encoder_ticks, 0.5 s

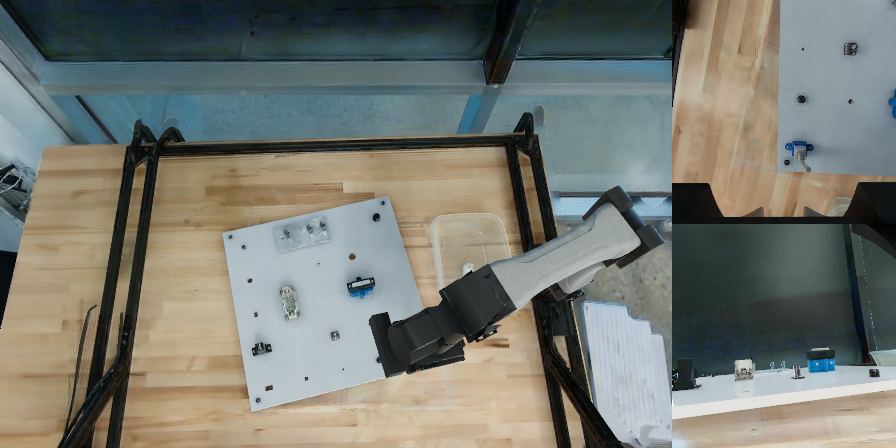R joints 25 95 87 -69 -1 11, 275 140 165, 20 11 -97, 24 -97 -6, 34. Camera 443 283 1062, 1 -39 -92, -100 2 -1
2331,3134,3044,1260,2038,2176,34

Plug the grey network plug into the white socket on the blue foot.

2326,3137,3044,1259,2076,2174,34
